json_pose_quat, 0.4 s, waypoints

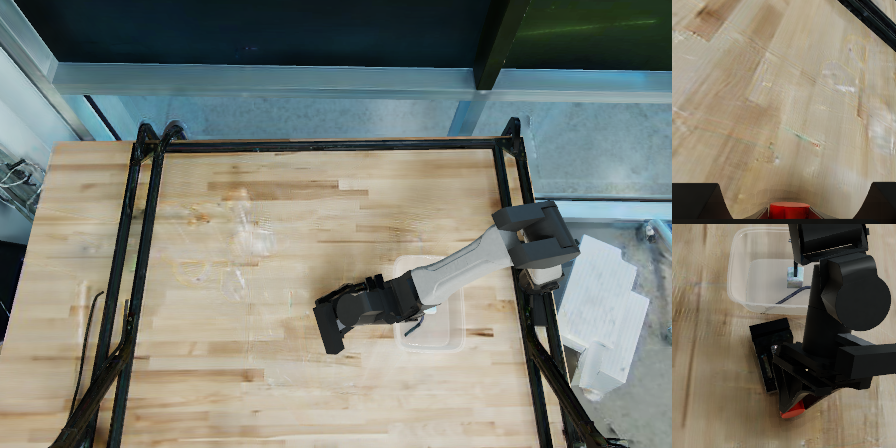R 457 51 30, 74 -13 -66, 27 -84 47, 32. Camera 446 316 1076, -1 -40 -92, -100 1 0
{"arm": {"position": [0.457, 0.051, 0.030], "rotation": [0.171, 0.883, 0.228, 0.373], "gripper": 0.032}}

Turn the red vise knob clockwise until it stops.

{"arm": {"position": [0.457, 0.048, 0.032], "rotation": [0.353, 0.810, 0.274, 0.380], "gripper": 0.018}}
